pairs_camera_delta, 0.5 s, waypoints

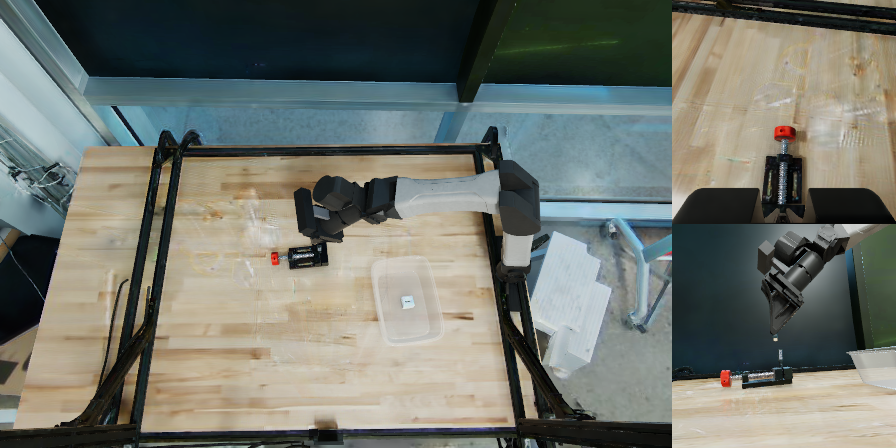R -48 38 1022, -70 38 61, -15 -91 39, 5. Camera 1072, 0 -40 -92

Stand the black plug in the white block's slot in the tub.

position x=+172 y=+88 z=-29 rotation rx=+0.2 ry=+1.7 rz=+2.0 grip=-5
